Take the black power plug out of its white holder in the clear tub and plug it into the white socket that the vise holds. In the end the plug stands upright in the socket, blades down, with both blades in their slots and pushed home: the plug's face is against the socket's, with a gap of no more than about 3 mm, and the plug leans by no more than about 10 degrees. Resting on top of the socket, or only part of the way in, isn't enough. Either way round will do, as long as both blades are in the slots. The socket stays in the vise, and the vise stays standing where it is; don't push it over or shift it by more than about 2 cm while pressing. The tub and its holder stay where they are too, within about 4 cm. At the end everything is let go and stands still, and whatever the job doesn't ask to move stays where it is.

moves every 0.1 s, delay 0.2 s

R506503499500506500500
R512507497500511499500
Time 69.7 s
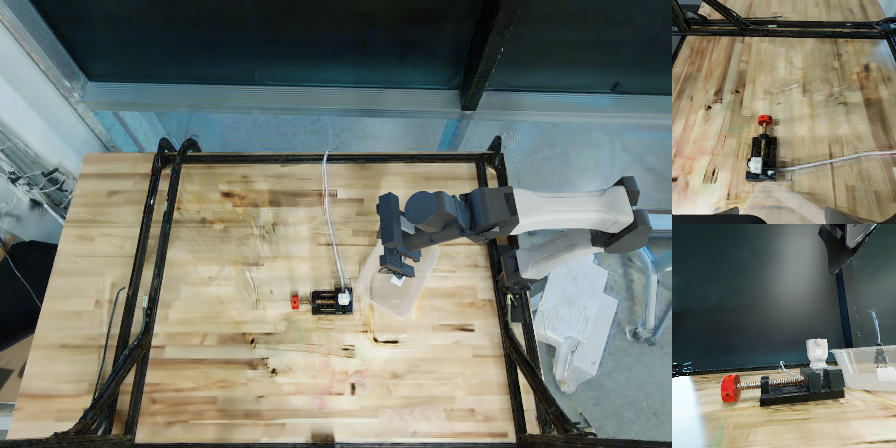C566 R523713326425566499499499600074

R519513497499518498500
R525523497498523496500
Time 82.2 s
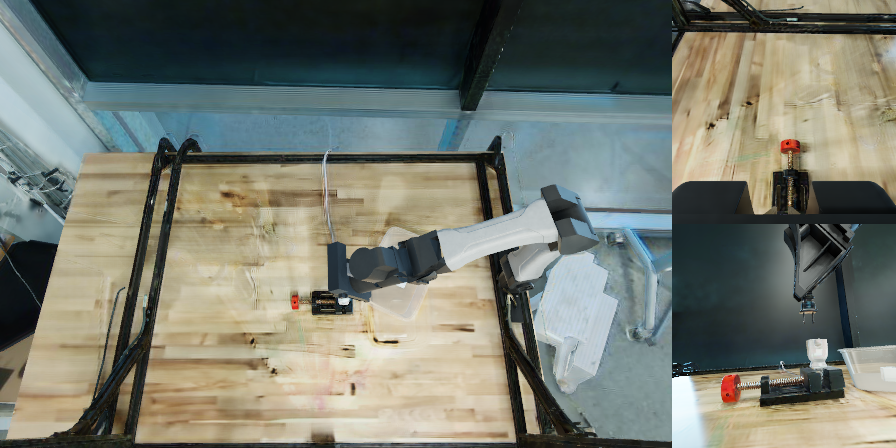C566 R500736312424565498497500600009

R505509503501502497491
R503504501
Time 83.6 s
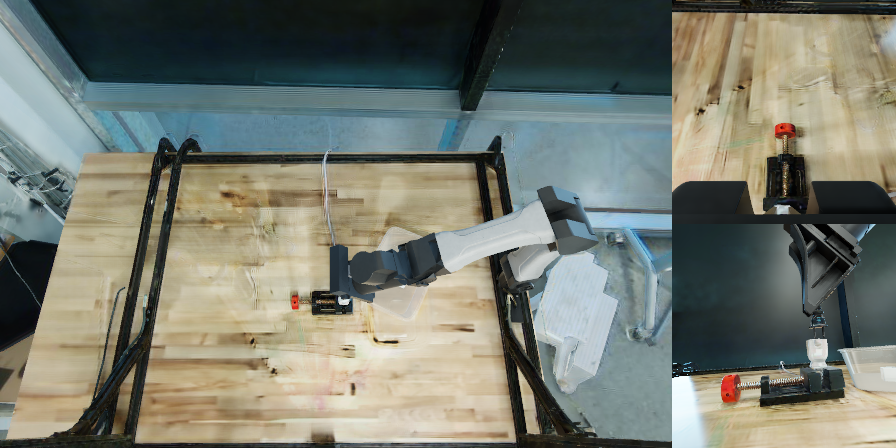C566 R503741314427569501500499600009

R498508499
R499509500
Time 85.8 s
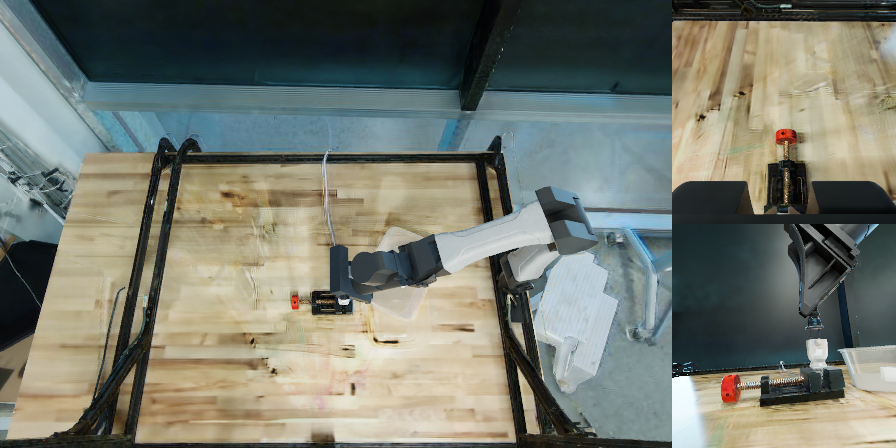C566 R502741313425566500500500600009

R508509502501500497491
R507508502501500497491
R507508502501500497491
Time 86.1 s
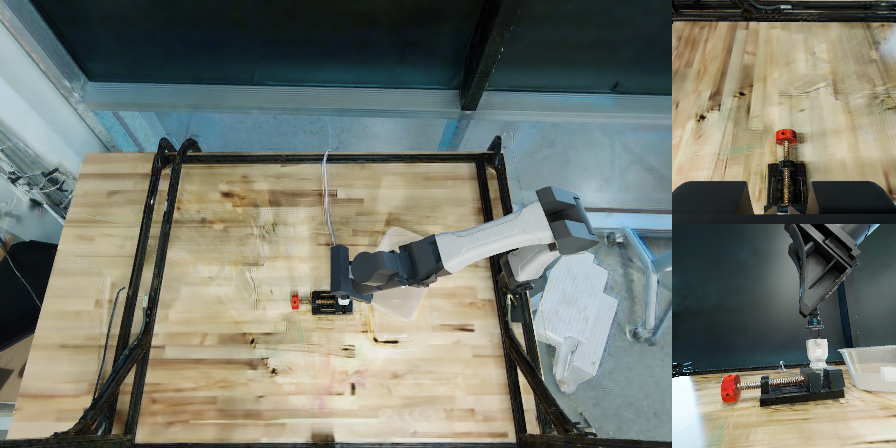C566 R502741313425566500500500600009

R506508502501500497491
R506508502501500497491
R507508502501500497491
R507507502501500497491
R507507502501500497491
R507507502501500497491
R507507502501500497491
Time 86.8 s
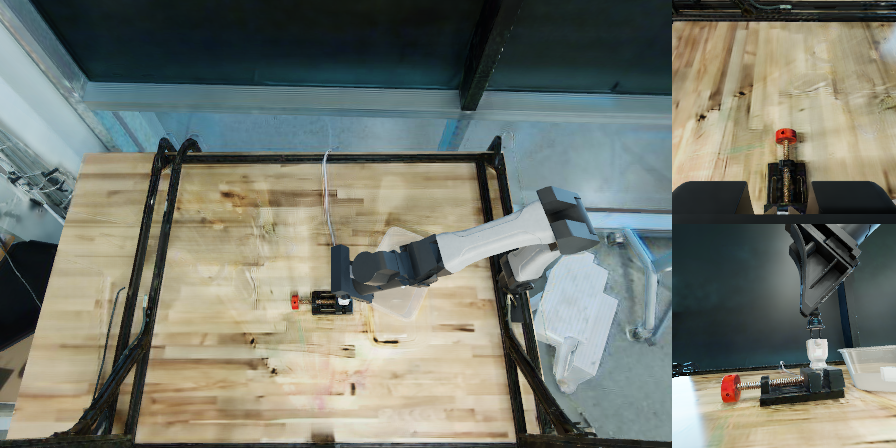C566 R502741314425566500500500600009

R507507502501500497491
R507507502501500497491
R507507502501500497491
R506507502501500497491
R506507502501500497491
R507507502501500497491
R506507502501500497491
R505507501501500497491
R505507501501500497491
R504507501501500497491
R503507501501500497491
R503508501501500497491
R503508501
R503508501
R503508501
R503508501
R503507501
R503507501
R502507501
R502507500
R502507500
R503506501
R504506501
R505505501
R505505500
R505504500
R506504501
R506504501
R506504501
R505504500
R505504500
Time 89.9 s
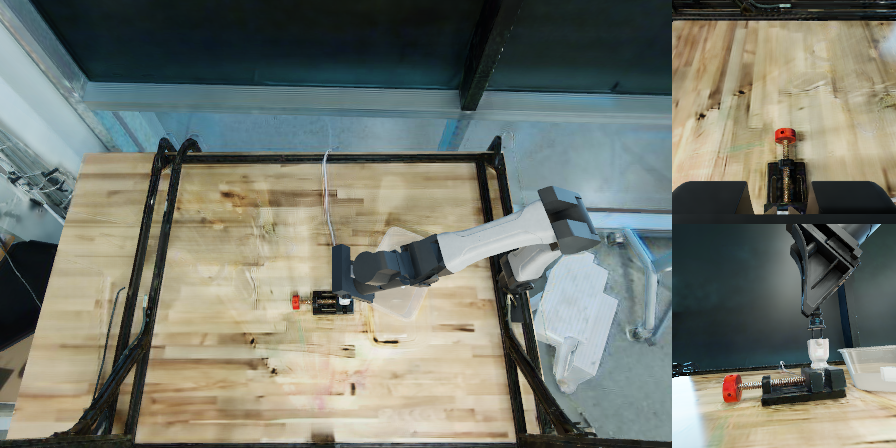C566 R503741314425566500500500600009

R505504500
R504504501
R504504501
R505504500
R502502499500500499491
R500500499500500500491
R500499499
R500499498500499501491
R500499497
R501499497
R501499497
R500499497
R501499497
R501499496
R501499496
R501499496
R500499496
R501499496
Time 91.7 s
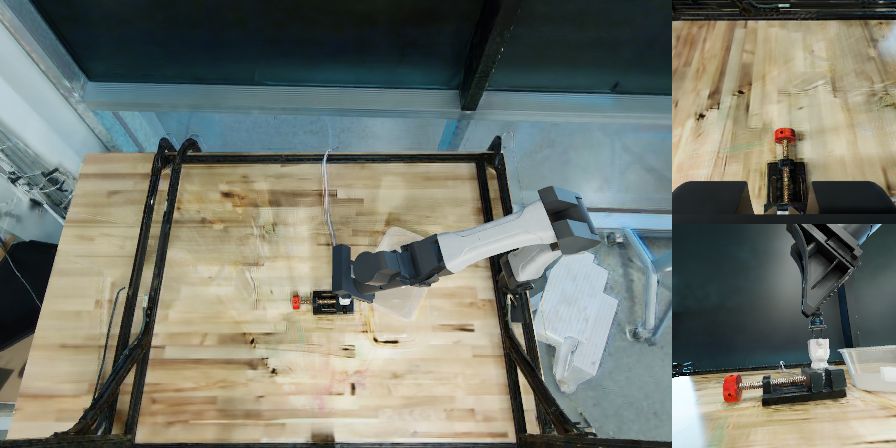C566 R503741314425566501501500600009

R501499496
R500499496
R500499497
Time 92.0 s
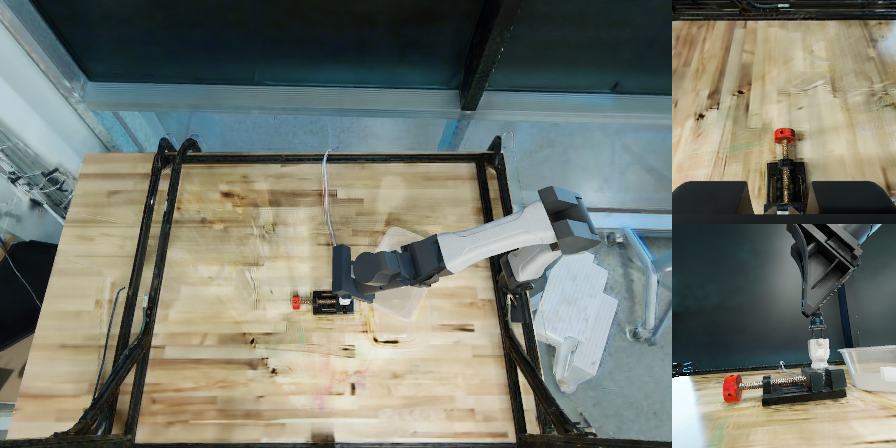C566 R503741314425566501501499600009

R500499497
R500499497
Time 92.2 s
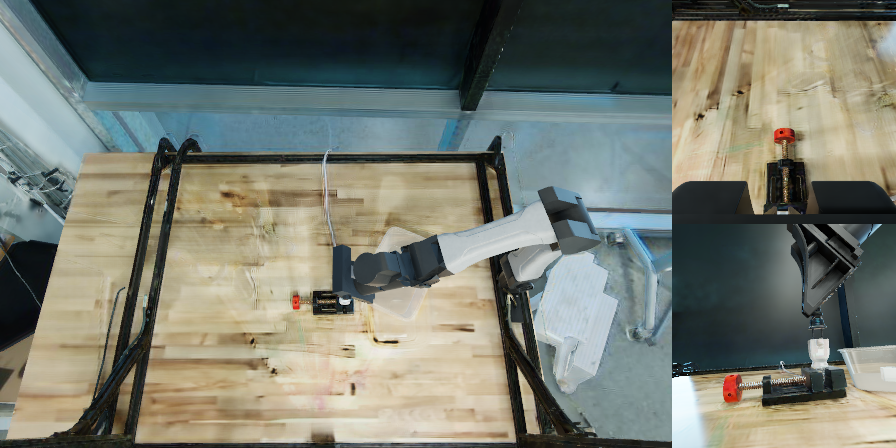C566 R503741314425566501501499600009

R499498497
R498498497
R498497497499498501491
R497497497
R498497497
R498497498
R498497498
R498497497
R498497498
R498497498
R498497498
R498497497
R498497498
R498497498
R498497498
R498497498
R498497498
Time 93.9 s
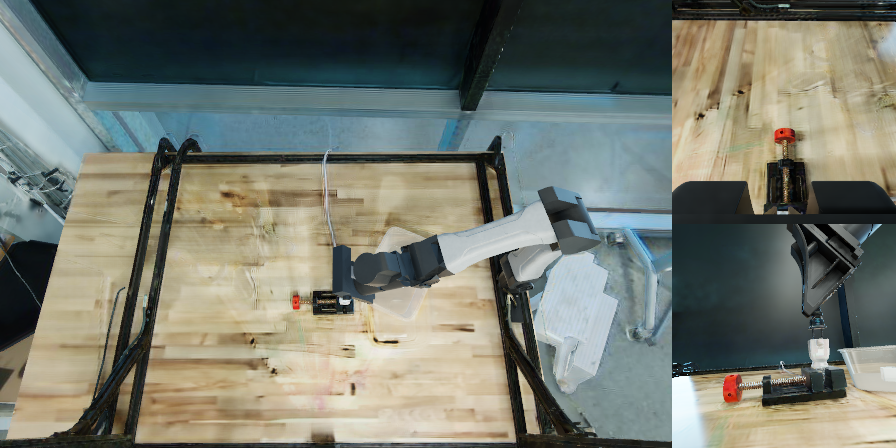C566 R503741314425566501501499600008

R498497499
R498497501
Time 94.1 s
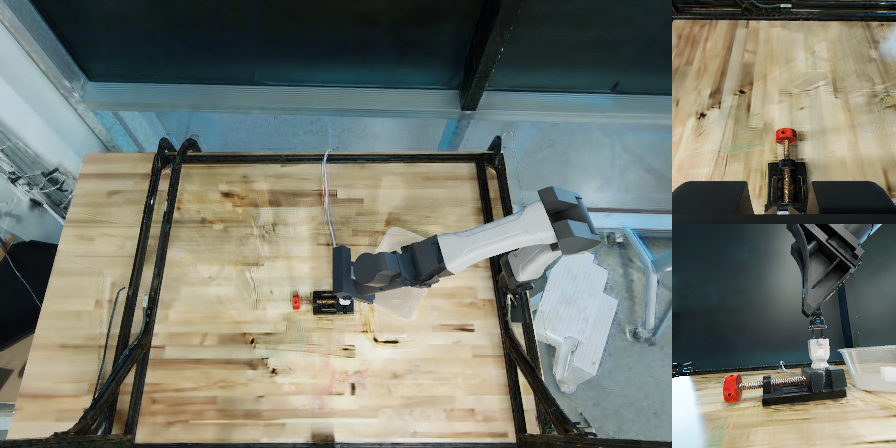C566 R503741313425566500500500600009

R498497501
R498497501
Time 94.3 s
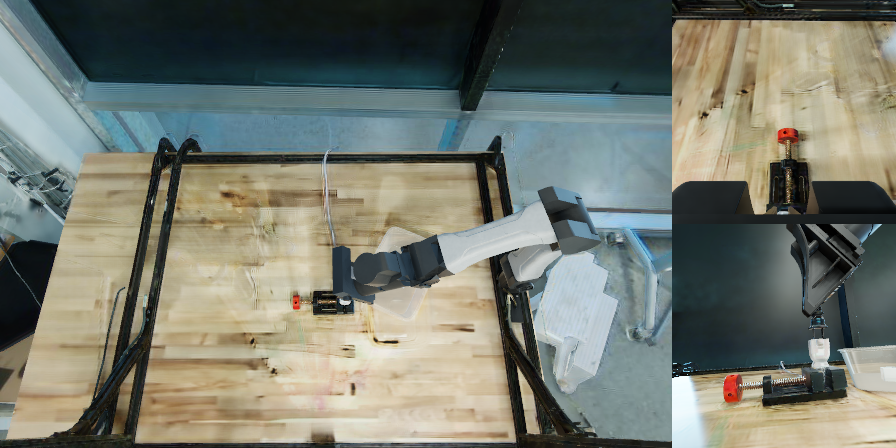C566 R503741313425566499499500600008

R498497501
R498497501
R498497501
R498497501
R498497501
R498497501
R498498501
R498497501
R499498502
R500499502501502501491
R500499502
hold
R500500501
R500500501501501500491
R500501501
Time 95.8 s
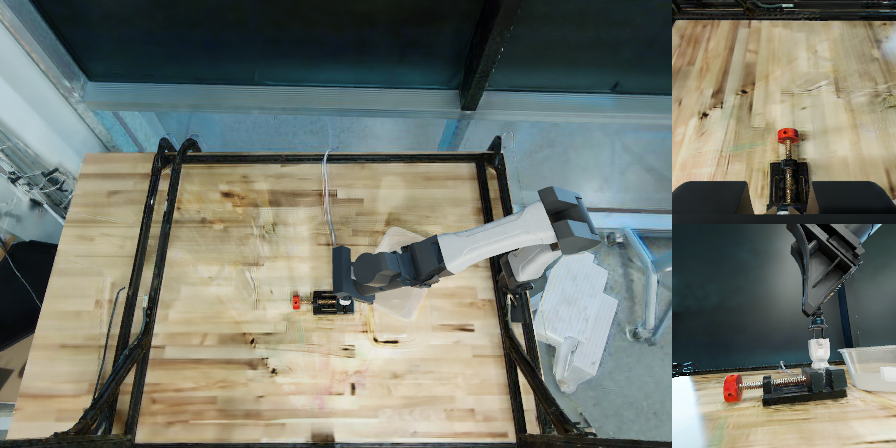C566 R503741313425566500500500600008

R500502501
R500503501
R500504501
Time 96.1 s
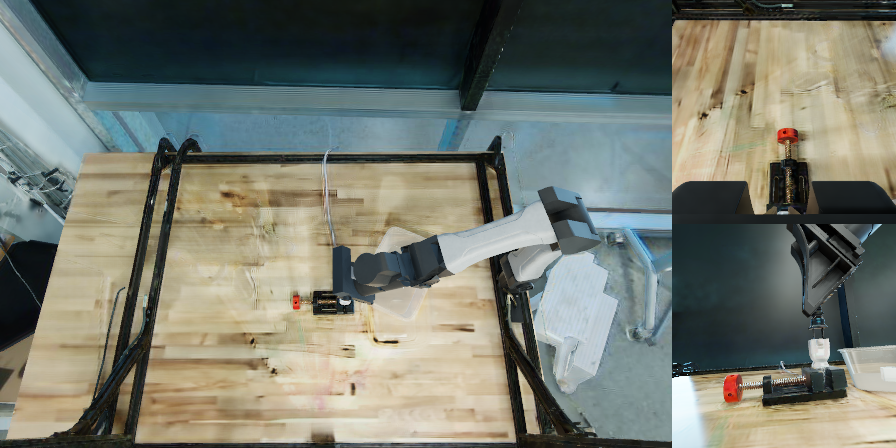C566 R503741313425566500500500600008

R500504501
R501504501
R501504501
R501504501
R501504500
R501504500
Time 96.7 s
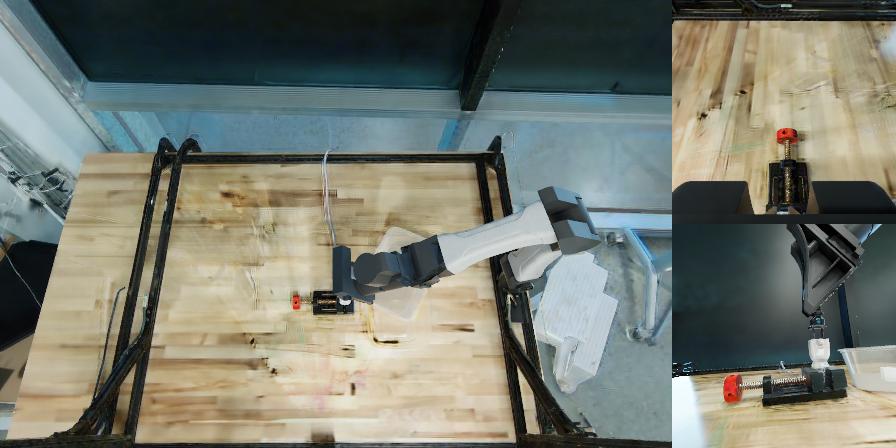C566 R503741313425566500500500600008

R502505500
R502505501
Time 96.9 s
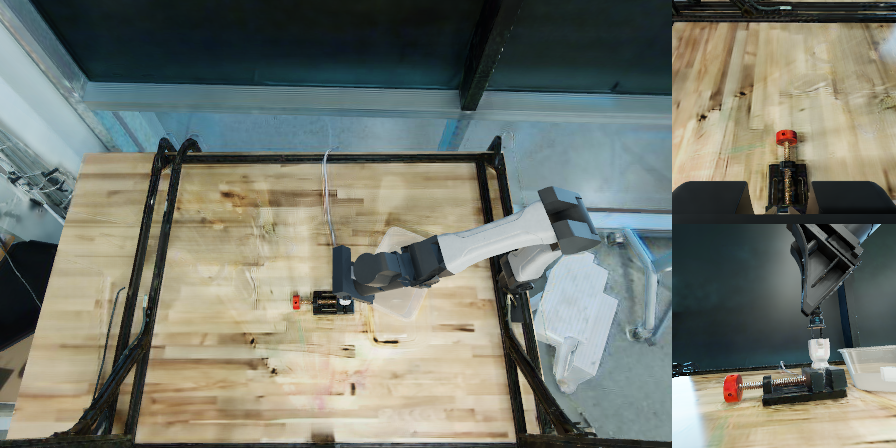C566 R502741313424565501500500600008

R502505501
R502504500
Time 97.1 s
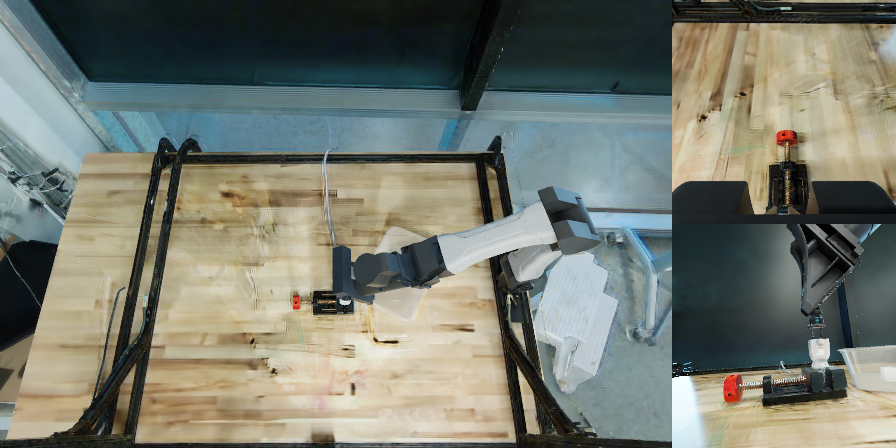C566 R502741313424565501500500600008

R501502500
hold
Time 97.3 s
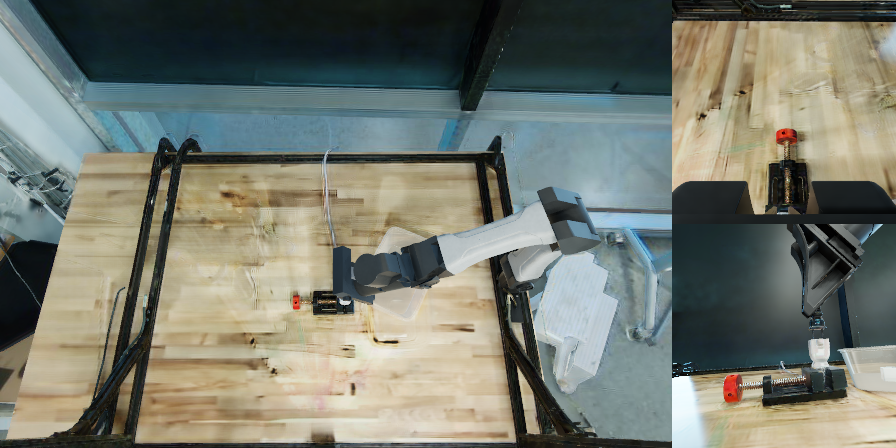C566 R503742313425566501500499600008

hold
R501503500
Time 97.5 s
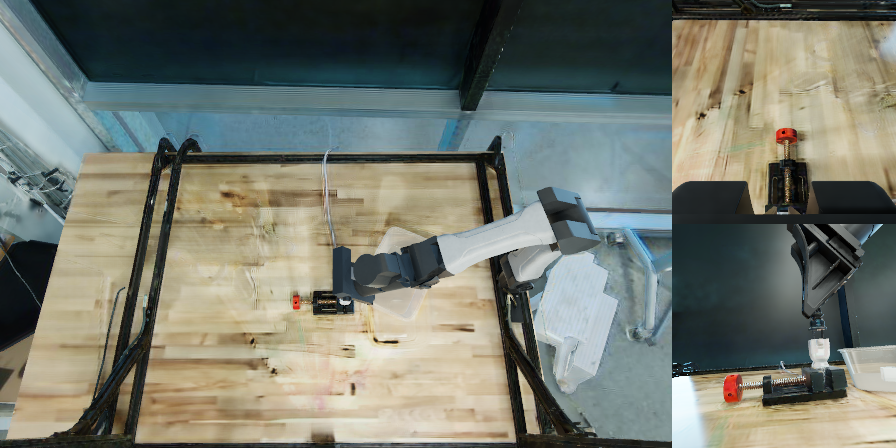C566 R503742313425566501500499600008

R501505500
R501506500
R500506500
R500506500
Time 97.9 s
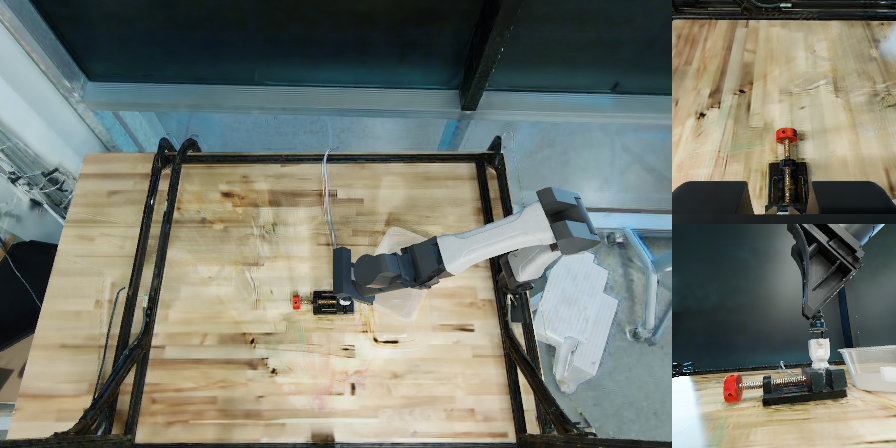C566 R503743313425566501500499600008

R501506500
R501506500
